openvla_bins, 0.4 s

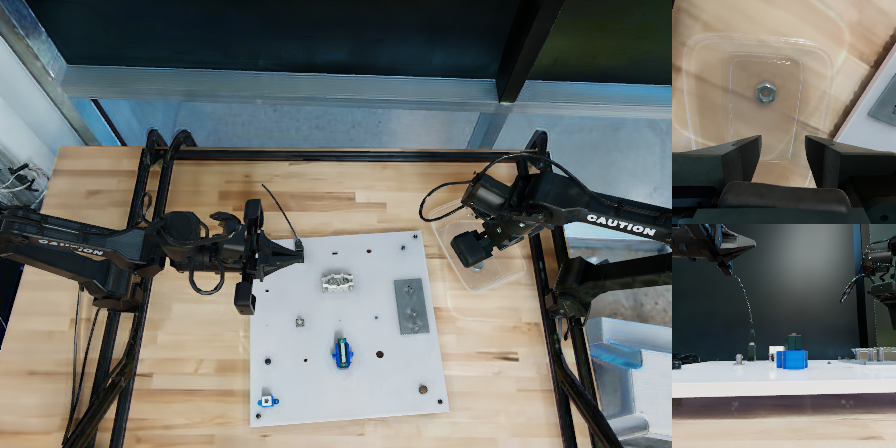R 297 47 1010, -15 36 92, -88 38 -29, 36. Camera 1044, 1 -43 -90

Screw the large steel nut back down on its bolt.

134 133 139 120 143 133 118
